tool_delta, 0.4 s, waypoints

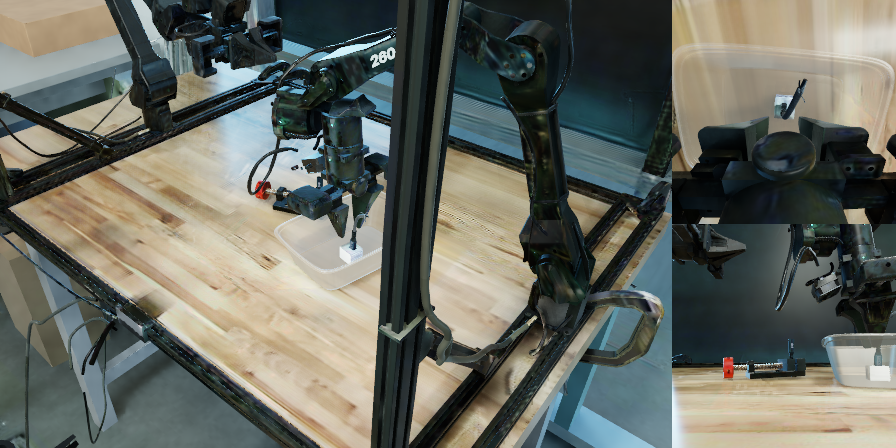R 22 538 749, 7 99 -7, -74 0 -68, 33. Camera 601, 0 58 81, 100 0 0

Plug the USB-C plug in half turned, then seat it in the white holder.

R503500515500500500494
